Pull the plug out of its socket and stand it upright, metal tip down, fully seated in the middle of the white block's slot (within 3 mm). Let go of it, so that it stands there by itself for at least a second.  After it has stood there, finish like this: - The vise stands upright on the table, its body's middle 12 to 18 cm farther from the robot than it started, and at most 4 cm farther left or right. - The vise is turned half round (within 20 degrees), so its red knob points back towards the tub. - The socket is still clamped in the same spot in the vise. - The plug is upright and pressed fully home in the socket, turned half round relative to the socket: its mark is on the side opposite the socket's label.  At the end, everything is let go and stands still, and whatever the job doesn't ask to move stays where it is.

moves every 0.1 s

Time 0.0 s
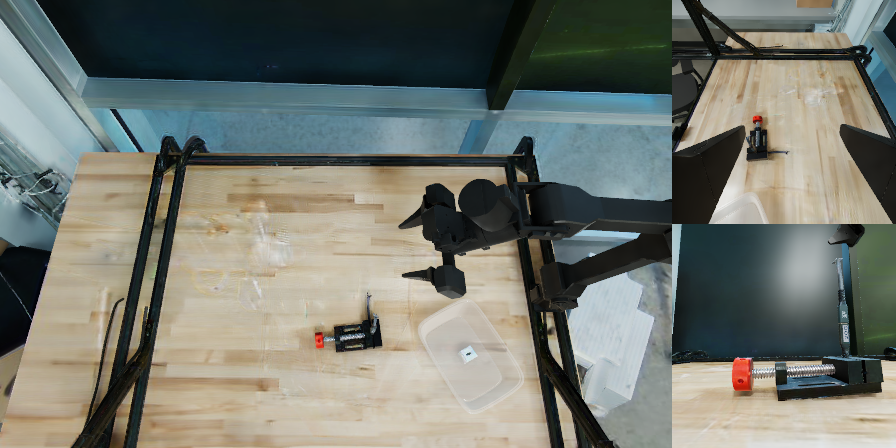C564 R530688329422563497496499600087

R496509496500499497500
R486532484499496489500
R478559470499493480500
R478580460501491473500
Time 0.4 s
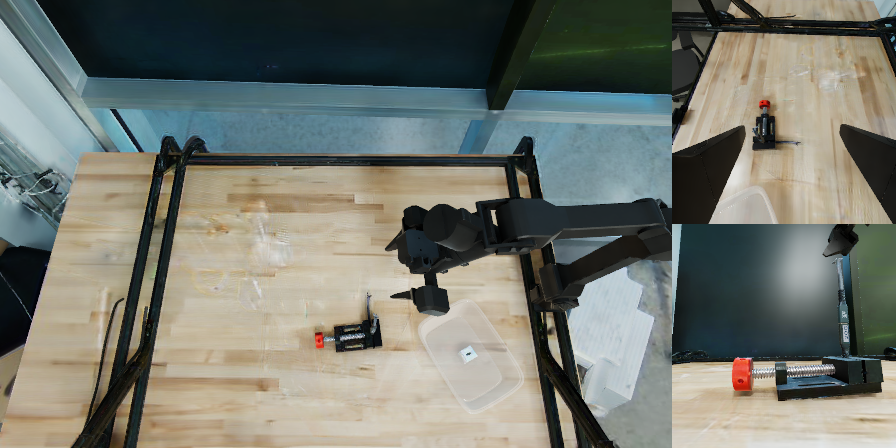C564 R525705321436577492488500599087

R486585457503491472500
R495575462504493476500
R500548475503496485500
R501520490501498493500
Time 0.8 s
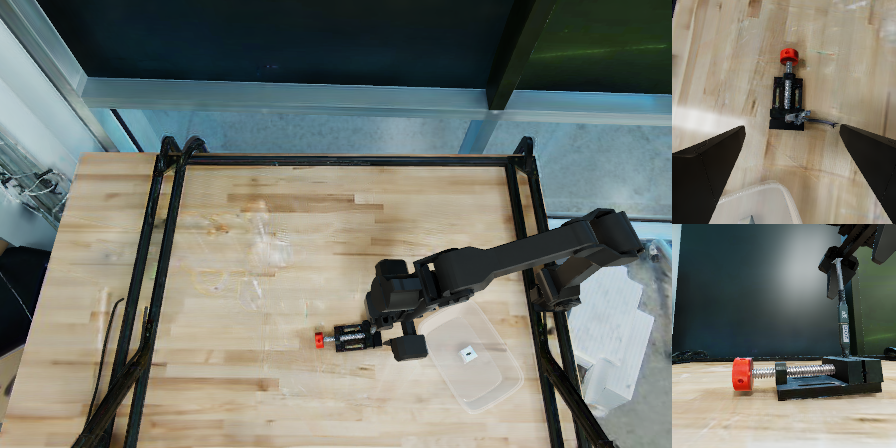C564 R524730308461592492479500598087

R499503498
R499498500
hold
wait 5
R498503499500500501484
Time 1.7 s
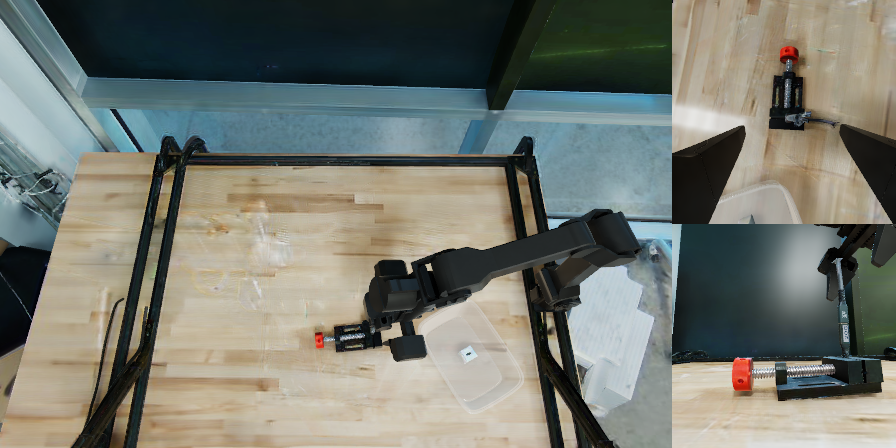C564 R523730308462592492480500598080

R497508499500501500484
R496511498500501500481
R497511498500501499490
R497510498500501500477
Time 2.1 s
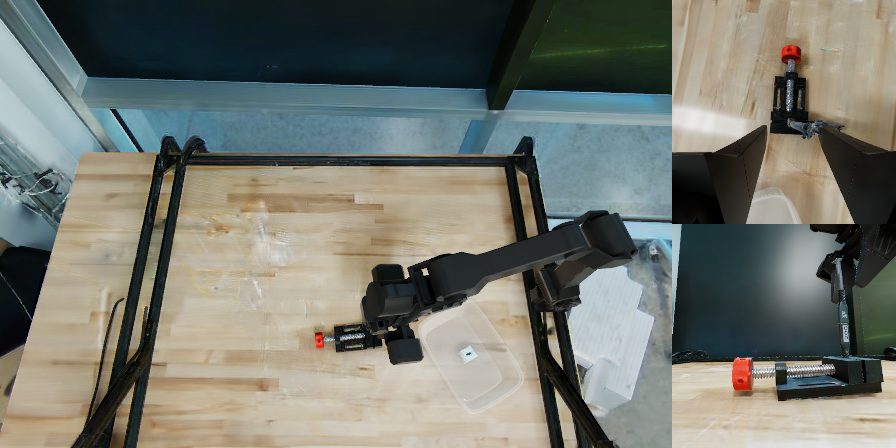C564 R522734307462592492480501598047

R497509499500501500493
R497506500500500500492
R498506500500500499494
R498507499500501499481
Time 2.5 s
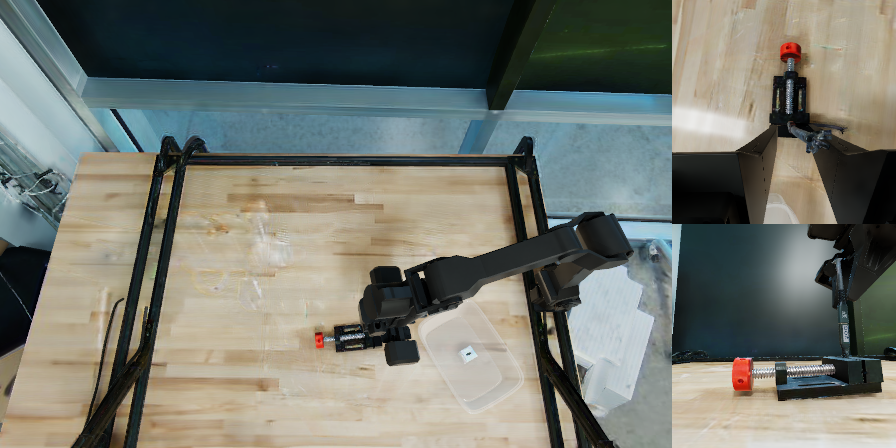C564 R521737307462592492481501598023

R498506499
R499504500500500500481
R499501499501500500475
R500502500501500500492
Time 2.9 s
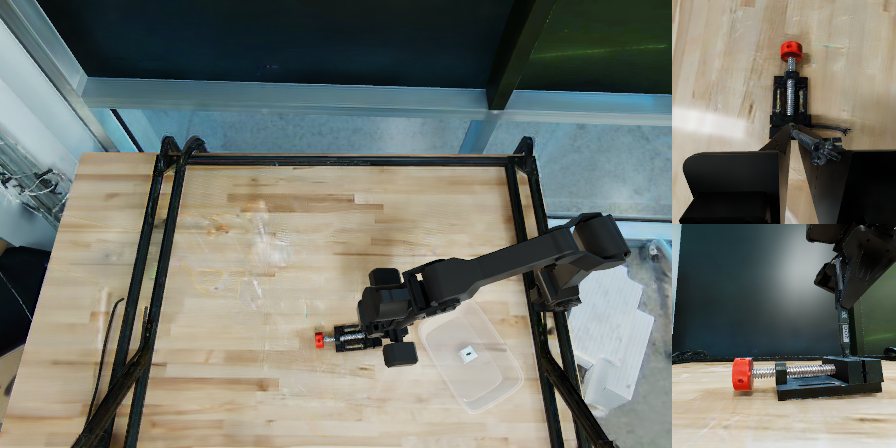C564 R521738307462592492482501598005

hold
hold
hold
R499498500
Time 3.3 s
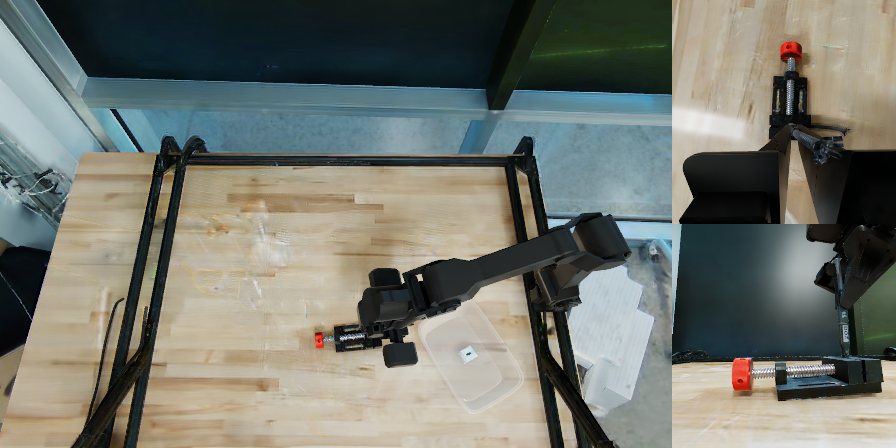C564 R521738307462592493482500598005

R499497500
R498495501
R498495500
R498490500
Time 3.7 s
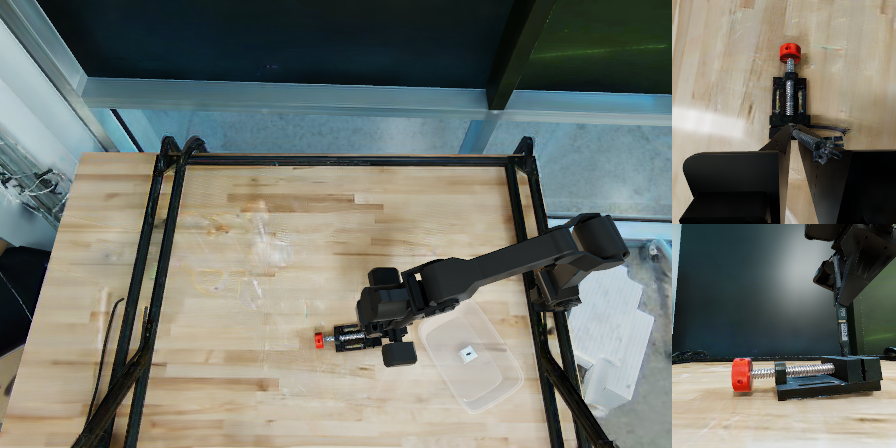C564 R520737307462592493482500598005

R499485500
R499484500
R499489500
R500497500
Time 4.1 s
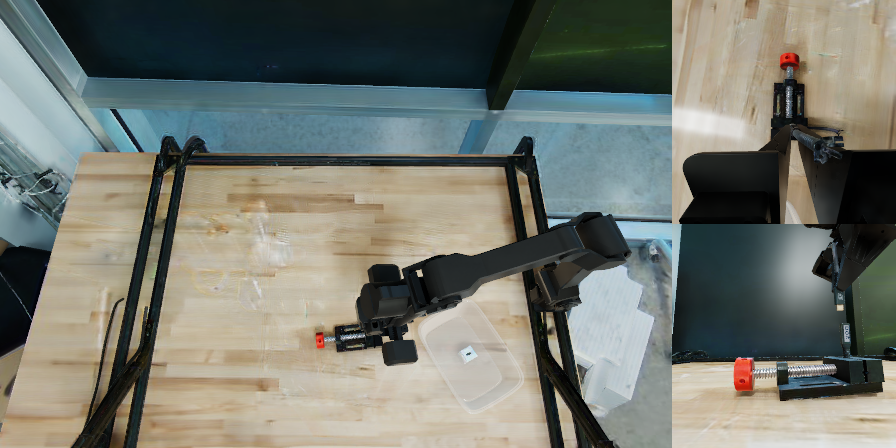C564 R520732307462592493482500598005

hold
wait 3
R503499498
R514499494500498500496
R531499487500495500496
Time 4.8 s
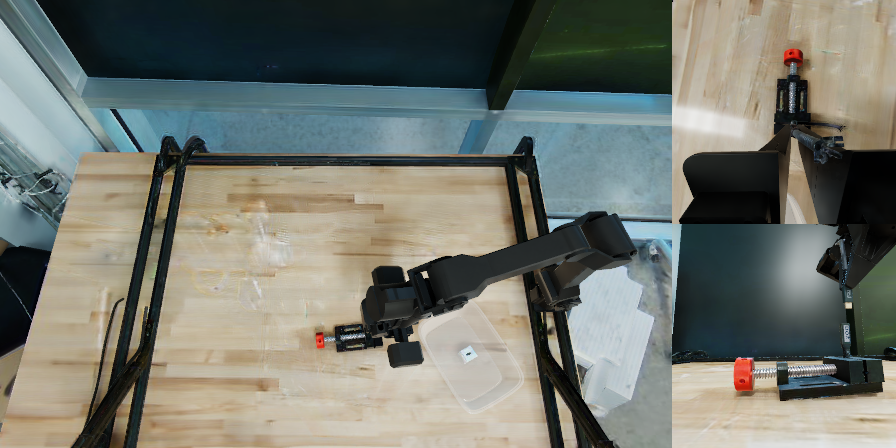C564 R524732305462592492479500598005

R546500483500493500496
R555504484500492500496
R562509486500490499496
R566515490500489499496
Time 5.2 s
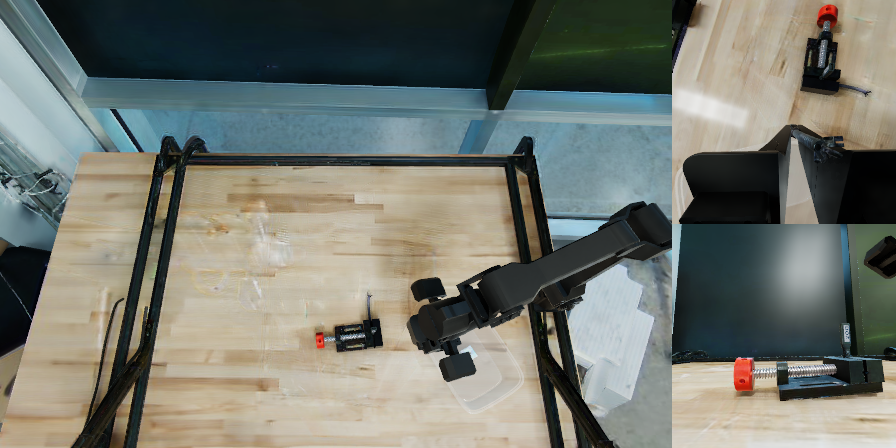C564 R547733299464592487467500594005

R566520494500489499496
R561524499500490500496
R553525502500491500496
R543524504500492500496
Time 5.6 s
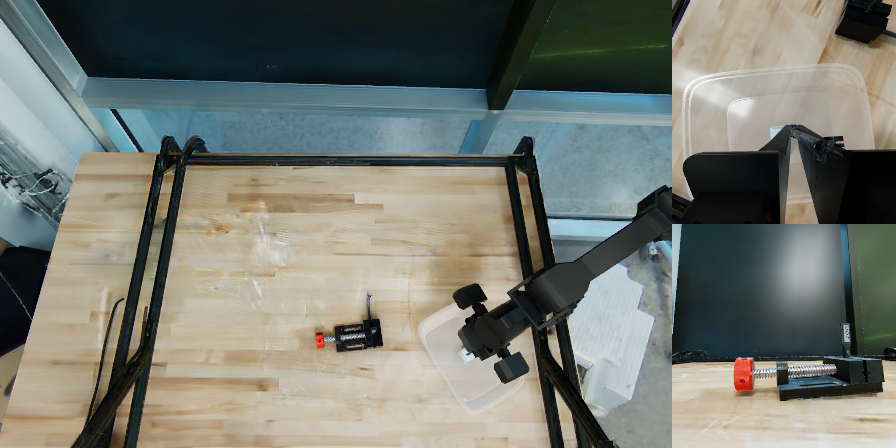C564 R570742299466592482454501589005

R531521504500494500496
R518513503500496500496
R507505501
hold
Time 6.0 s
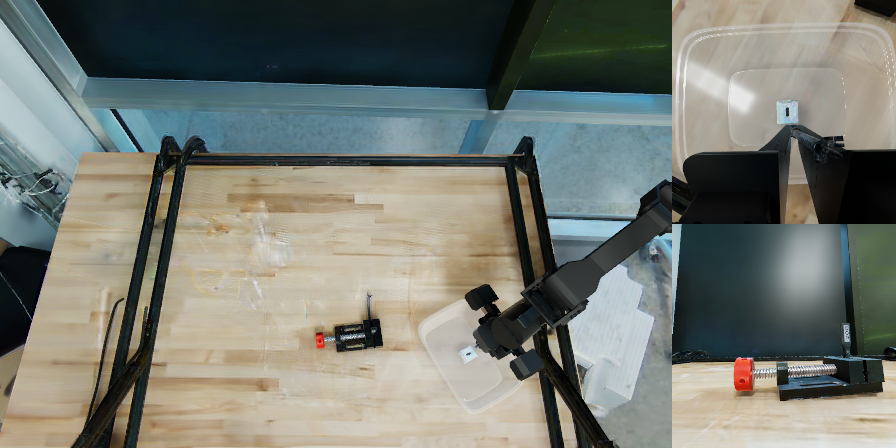C564 R576746301467592480450501587005

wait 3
R499501499
R497502498
R496502497
R497502497
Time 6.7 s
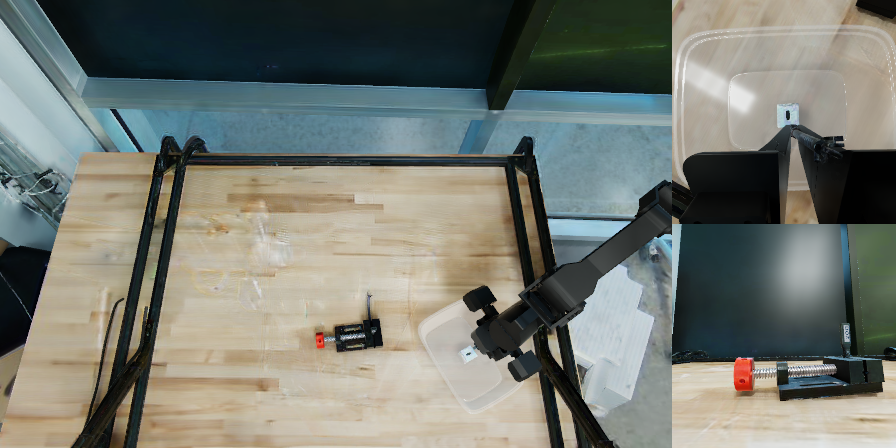C564 R575747300467592480450501587005

R497502498
R497502497
R496501497
R496502497
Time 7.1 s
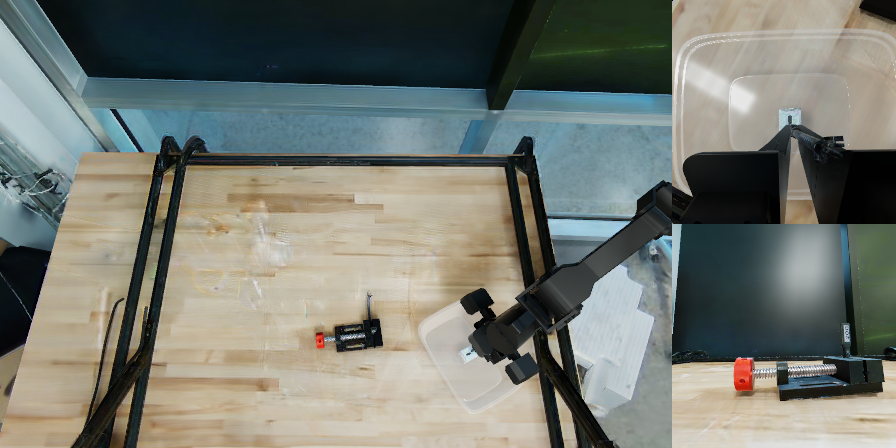C564 R574748299467592480450501587005

R496502498
R497502498500499500496
R497502498
R497501497
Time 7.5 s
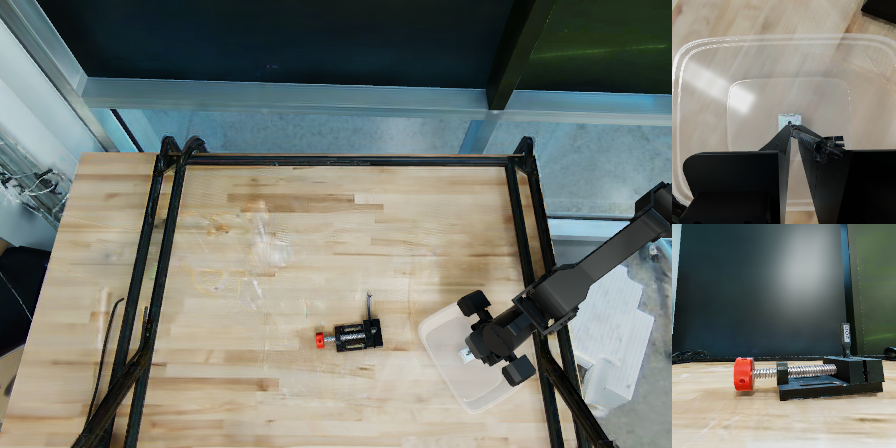C564 R573748298467592480450501586005

R499501499
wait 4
R500500499
R500500499
R500501499
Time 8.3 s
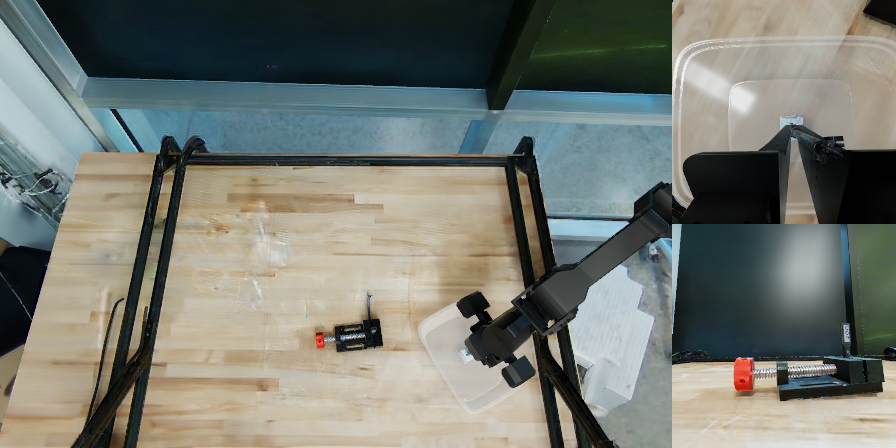C564 R573749297467592480449501586005

R500503500
R501505500
R501504500
R500504500
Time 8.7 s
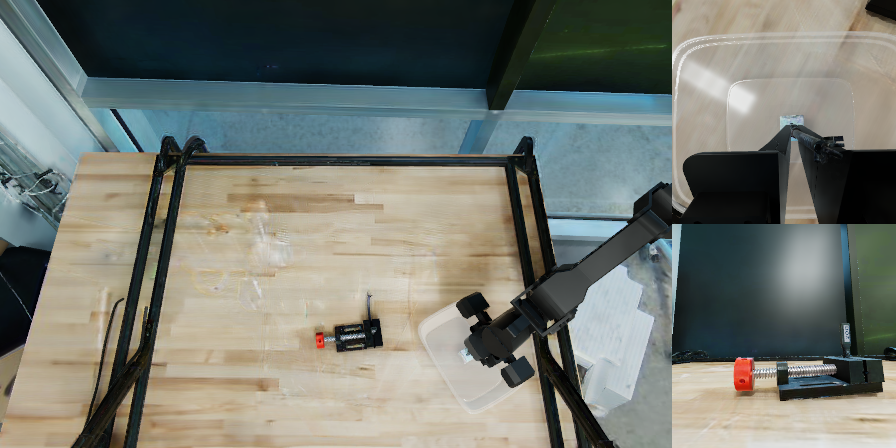C564 R573750297467592480449501586005

R500504500
R500505500
R500504500
R500503500
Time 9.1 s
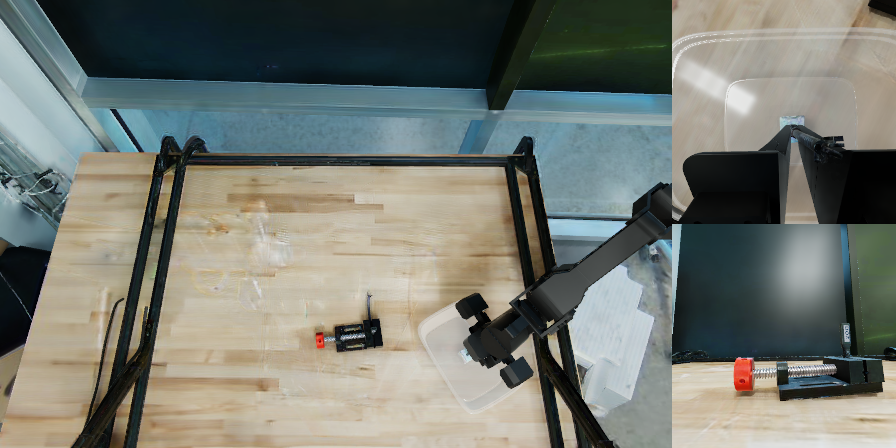C564 R573751297467592480449501586005

hold
R501502501
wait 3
R500500500500500500516
R500499500500500500516
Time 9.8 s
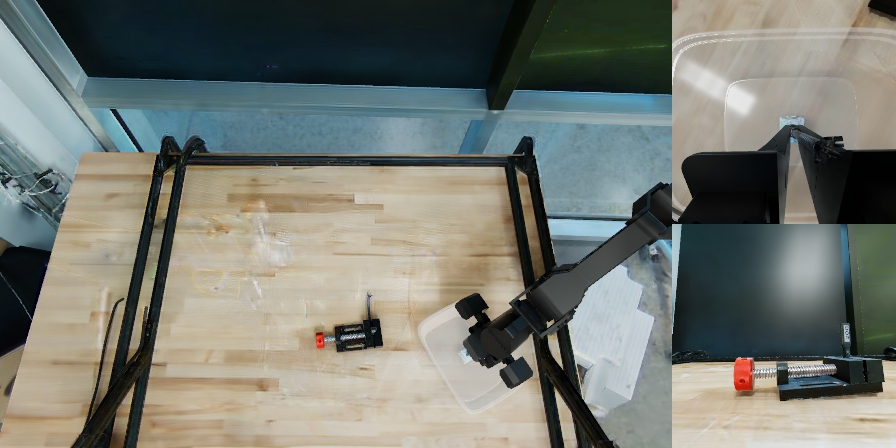C564 R573751297467592480449501586014

R501496500500500500539
R500492499500500500521
R499494500500500501512
R498496499
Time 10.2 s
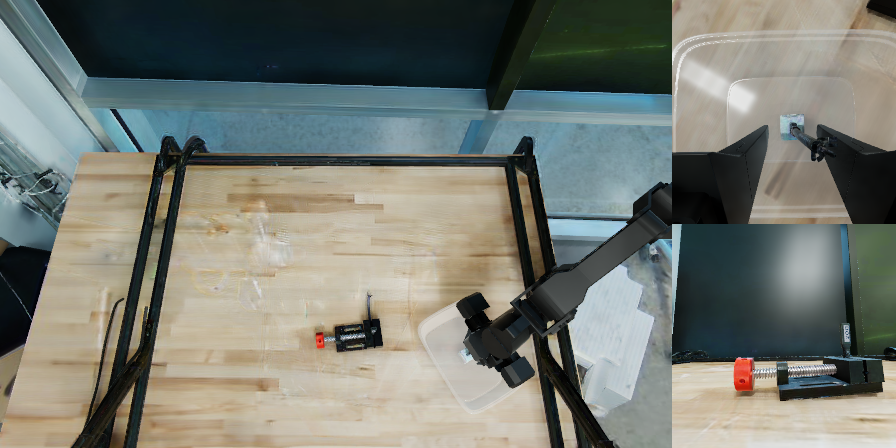C564 R573750297467592480449501586044

hold
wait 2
R499498500
hold
R499494499
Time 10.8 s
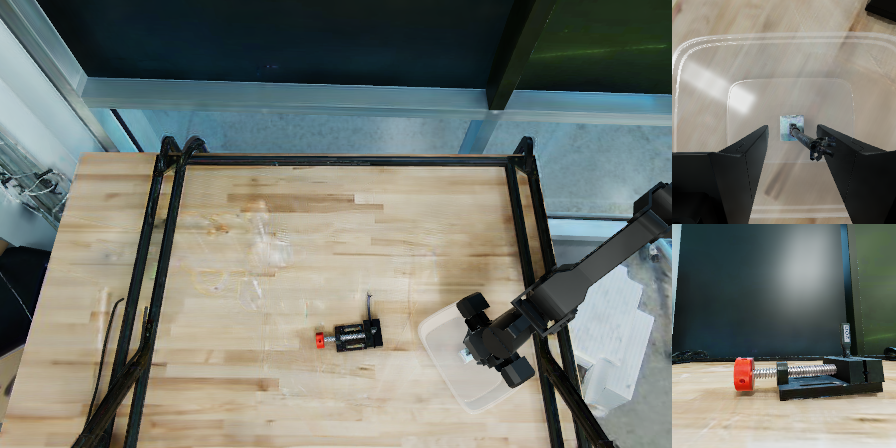C564 R573749297467592480449501586044

R498480498
R498463499
R500453500
R503456502
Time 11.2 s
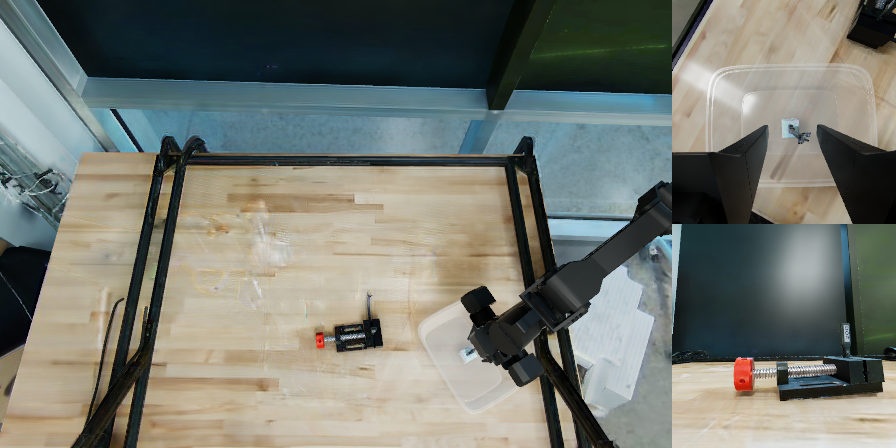C564 R572735297467592480449500586044

R503470502
R502487502
R501497501
hold
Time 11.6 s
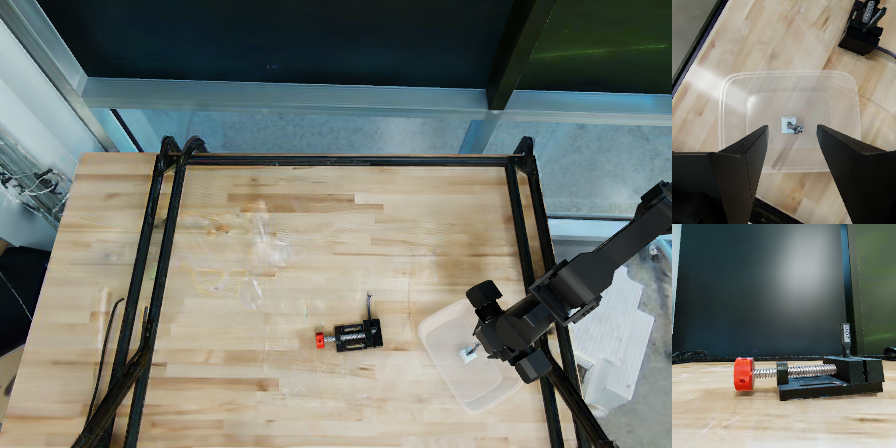C564 R573730297467592480450500586044

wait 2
R499499499
R493496498500501499500
R485493497501503498500
R476491496502504497500
R469490494502505497500
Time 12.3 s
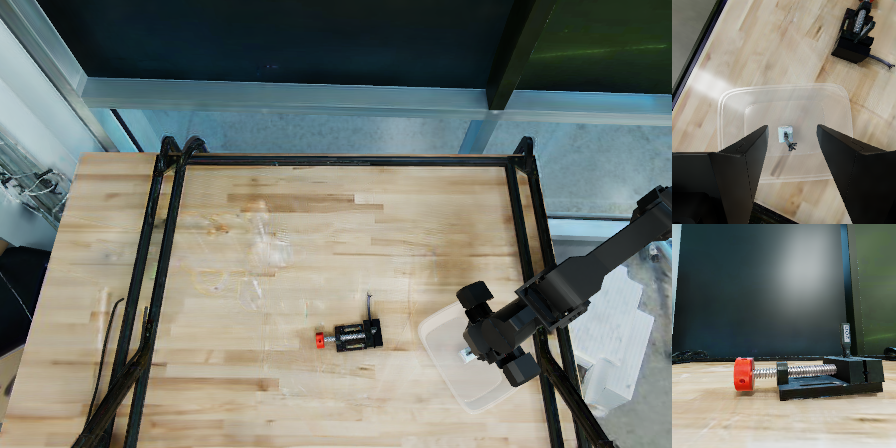C564 R566727296468593483453500588044

R461492494502506496500
R455494495501507496500
R449498497502508495500
R445503499502508495500
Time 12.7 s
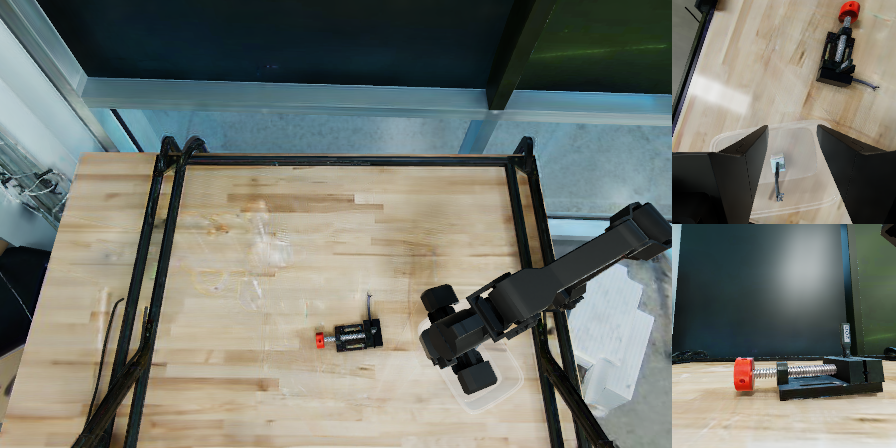C564 R547726294473596489463500593044

R442509502502508495500
R441515506501508495500
R443521509501508494500
R446525513501508495500
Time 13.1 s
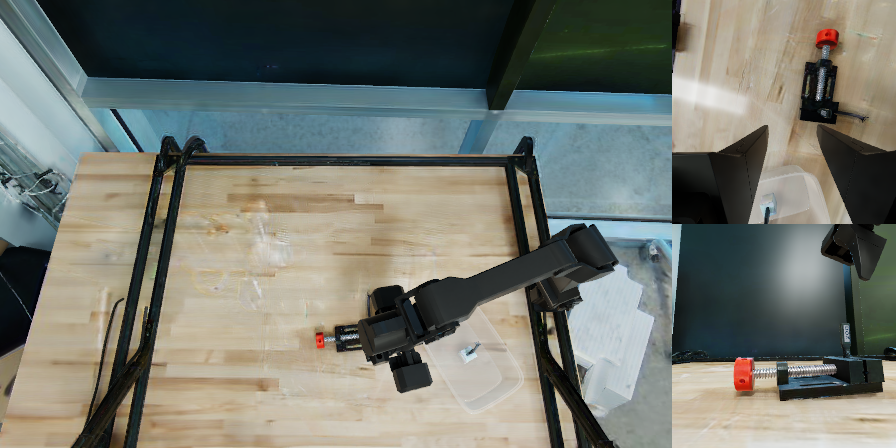C564 R524733296479598494474501597044

R451528515501507495500
R457529516501506495500
R464528516501505496500
R473526515500505497500
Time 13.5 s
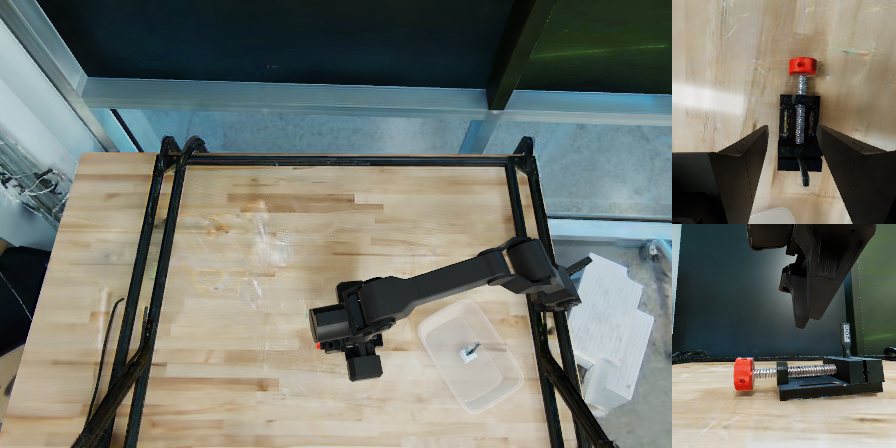C564 R508744303485599497482501598044

R481519511500504498500
R488511506
R495505503
hold
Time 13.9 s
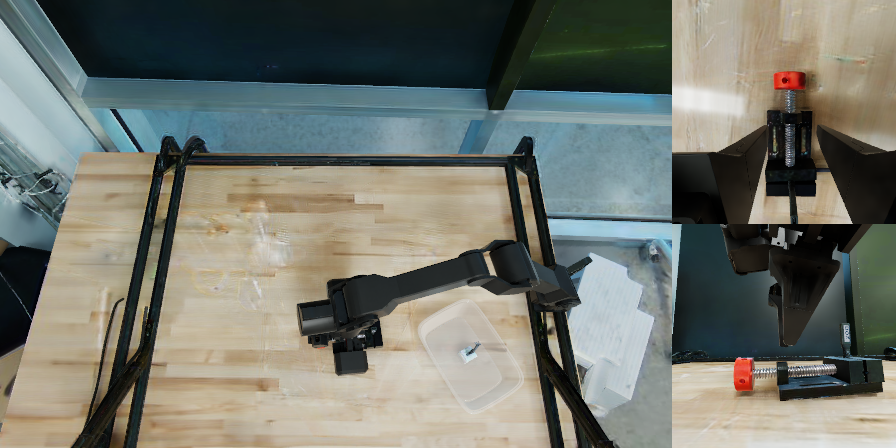C564 R504749305486599497485501599044

hold
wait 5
R498506499
R498513498
R497515499
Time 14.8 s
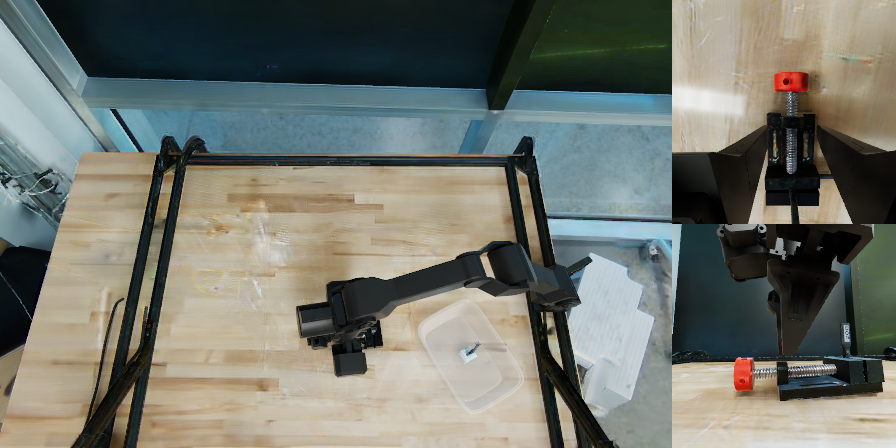C564 R503752305486599497485501599044

R498511499
R498509500500499500495
R499508500500499500495
R500509500500500500495
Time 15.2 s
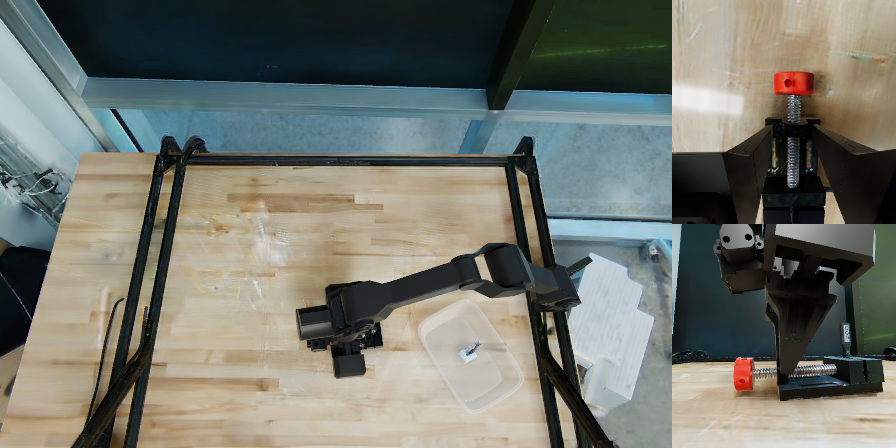C564 R503756305486599497484501599037

R500509500
R499505500500500500462
R499501500500500500467
R499499500500500500479
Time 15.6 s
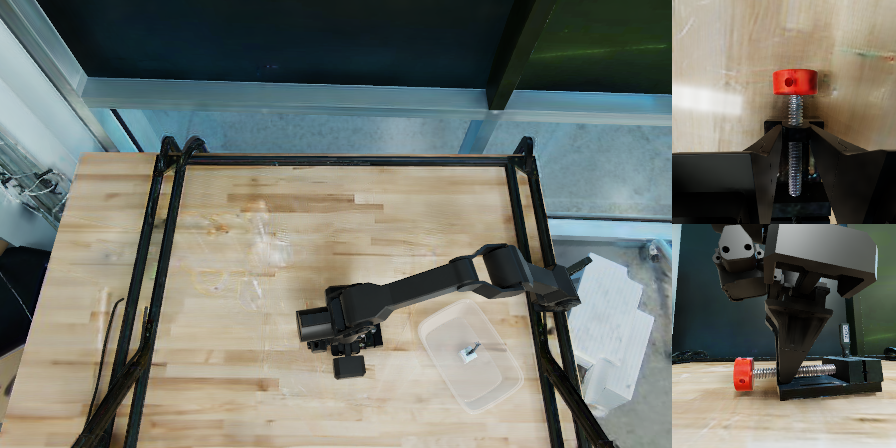C564 R503758304486599497484501599020

R500499500500500500481
R500499500500500500481
R500499500500500500481
R500493501500495500490
R501488500501488500490
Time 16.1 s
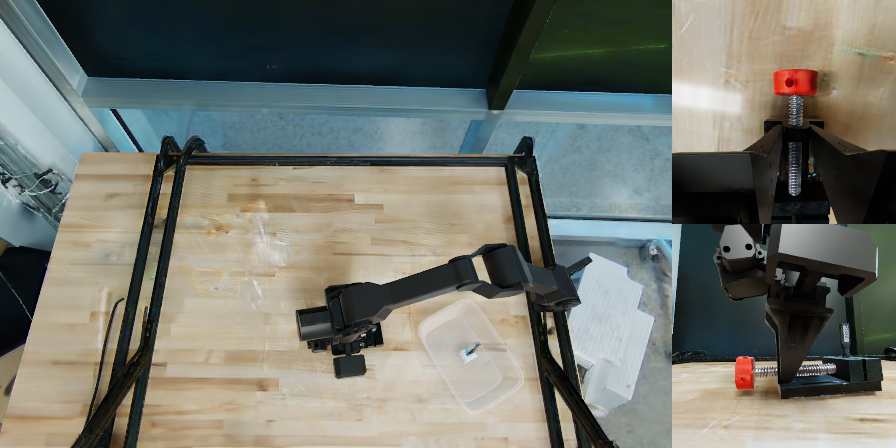C564 R503757305488599497480501598020

R500488500500489501490
R500492499500487501490
R501497499500484501490
R501498500501480501490
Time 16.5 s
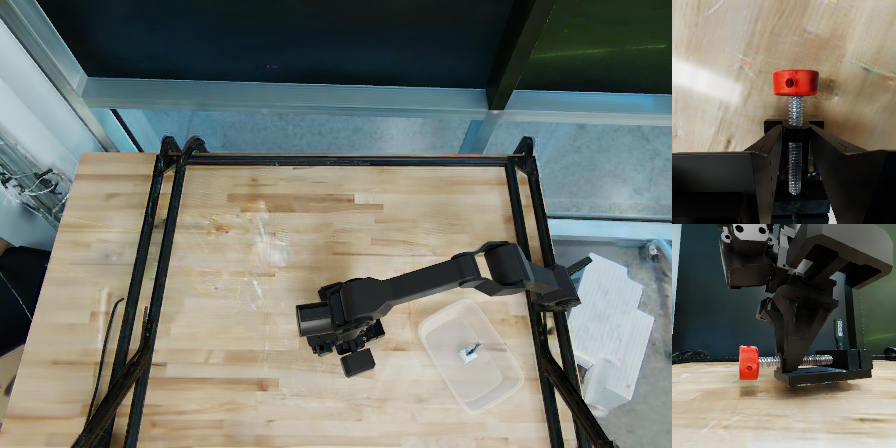C564 R504755305488599494460501592020

R501499501501480501490
R501497500501480501490
R501498499501480500490
R501497500501480501490
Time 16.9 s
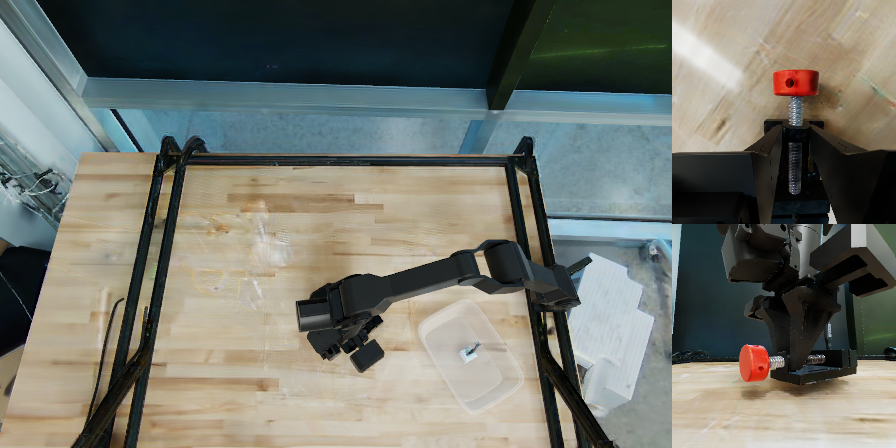C564 R504755305490599491436501577020

R500498500501480501490
R501500500501480500490
R500497500501480501490
R501498500500480501490
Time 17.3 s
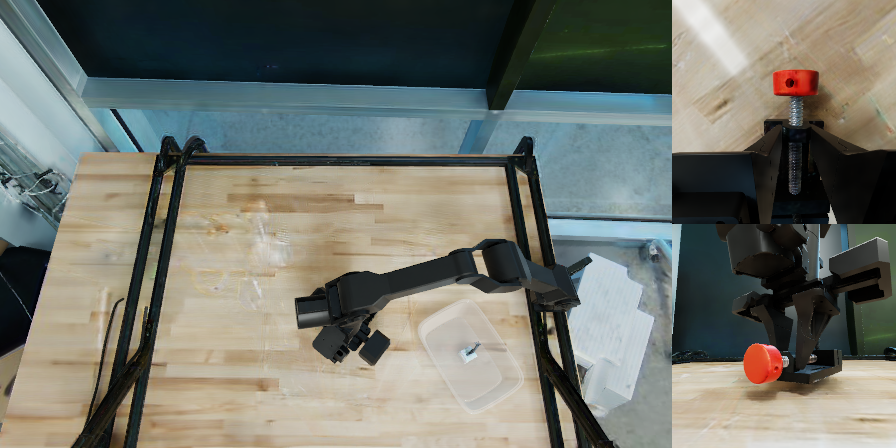C564 R505755304493599489418501557020

R501498501501480501490
R501499500501480500490
R501498500501480501490
R501498500501480501490
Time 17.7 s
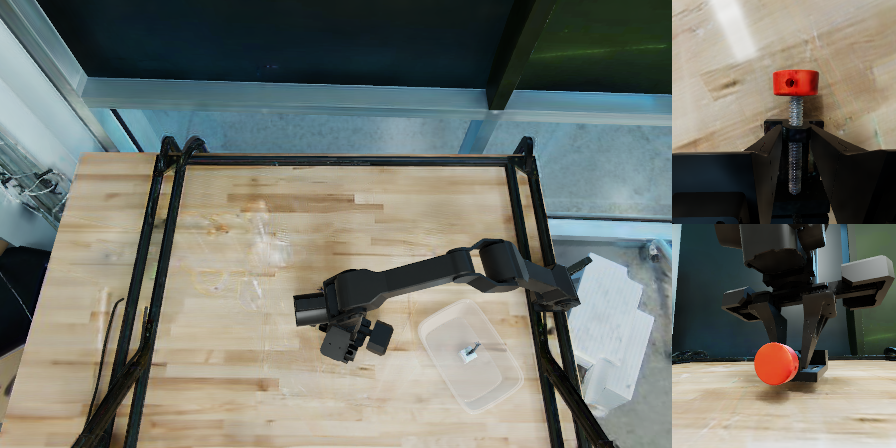C564 R505755304496599487405501532020

R501499500501480500490
R501498500501480500490
R501498500501480501490
R501499500500480501490
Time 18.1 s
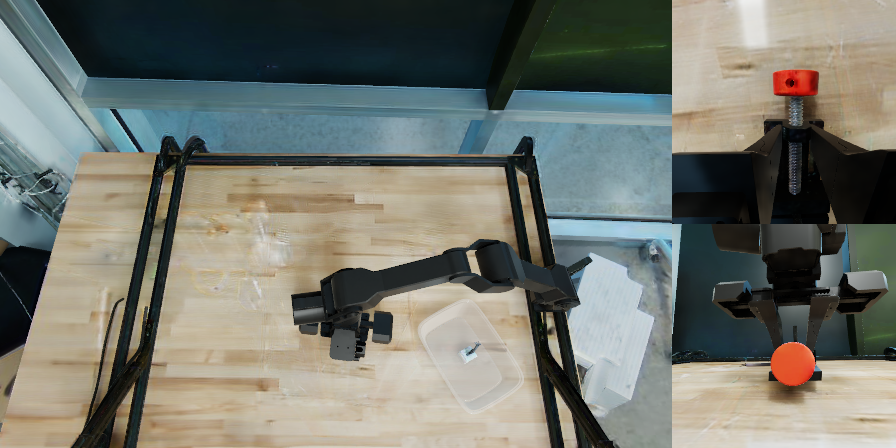C564 R506755304500599487400501505020

R501499500500480501490
R501499500501480500490
R501499500501480501490
R501498500501480501490
